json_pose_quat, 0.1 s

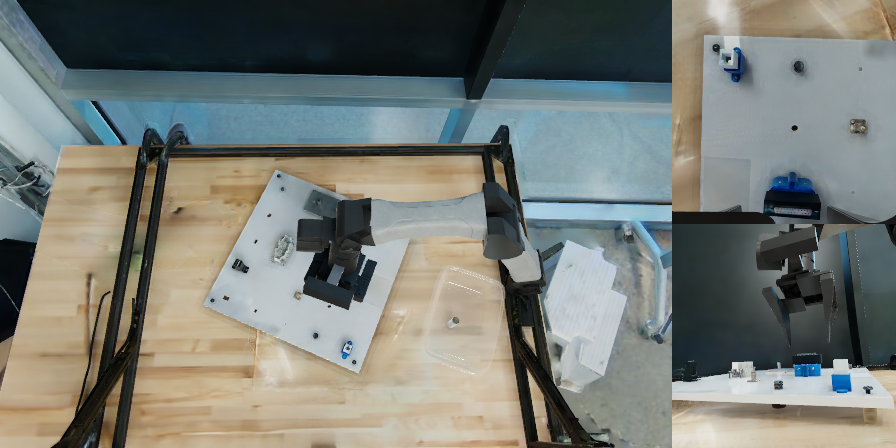R 417 -5 103, 9 29 -95, 93 -36 -2, 74. Camera 453 292 1071, -2 -39 -92, -100 1 1
{"arm": {"position": [0.417, -0.005, 0.103], "rotation": [0.096, -0.815, -0.558, -0.120], "gripper": 0.074}}

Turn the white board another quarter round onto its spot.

{"arm": {"position": [0.419, -0.008, 0.106], "rotation": [0.072, -0.892, -0.427, -0.131]}}
